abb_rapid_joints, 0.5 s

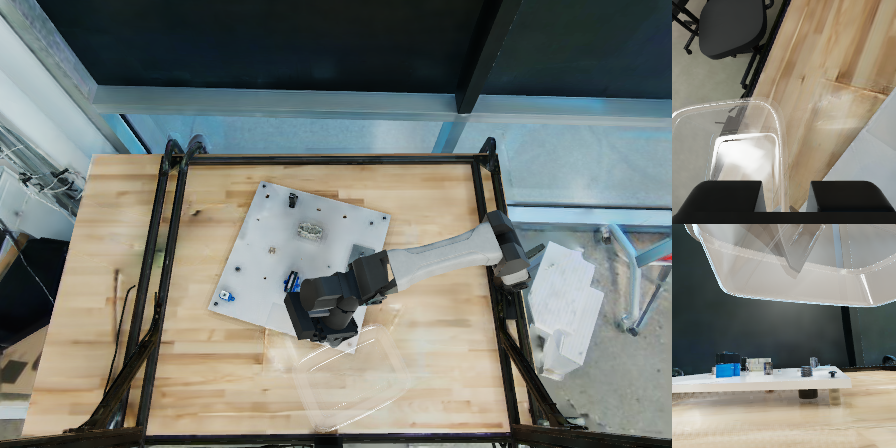R joints 14 116 107 -49 -22 2, 443 173 152, 38 47 -80, 37 -86 -34, 5. Camera 448 294 1081, -1 -39 -92, -100 0 1
MoveAbsJ [13.6,116.5,106.7,-49.2,-21.6,2.3], vmax, fine, tool0;
g_MoveTo 4.8;

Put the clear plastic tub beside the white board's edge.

MoveAbsJ [13.4,130.6,127.4,-48.6,-5.3,26.0], vmax, fine, tool0;
g_MoveTo 0.0;
